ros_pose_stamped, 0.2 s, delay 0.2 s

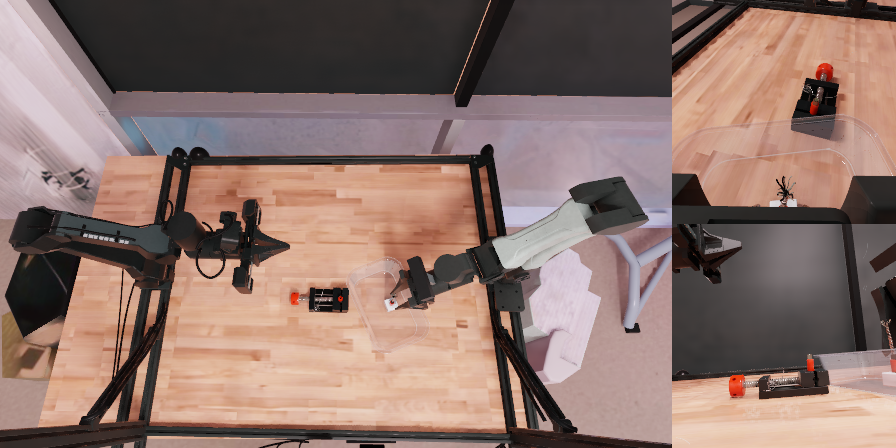R 285 80 57, 83 22 -51, 26 -97 0, 36. Camera 443 323 1084, 0 -40 -92, -100 -1 1
pose: {position: {x: 0.2852, y: 0.0797, z: 0.0573}, orientation: {x: -0.862, y: -0.113, z: -0.489, w: 0.065}}
gripper: {position: 0.0356}

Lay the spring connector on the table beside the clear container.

pose: {position: {x: 0.2895, y: 0.0800, z: 0.0616}, orientation: {x: -0.857, y: -0.113, z: -0.498, w: 0.066}}
gripper: {position: 0.0354}
